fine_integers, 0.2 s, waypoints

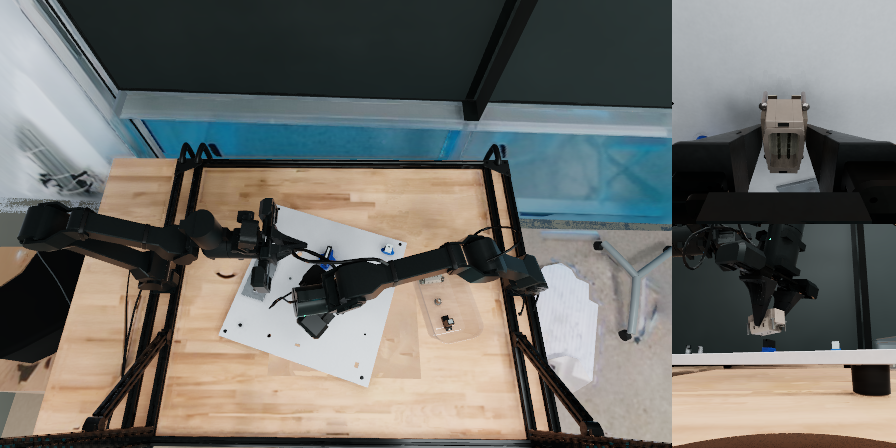R 491 72 88, 23 -18 -96, 63 78 1, 33. Camera 466 308 1027, 1 -42 -91, -100 -2 0
49085,7152,8791,9612,26972,-1325,3301

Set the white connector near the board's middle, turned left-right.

47262,6016,8319,13542,25601,-1841,0
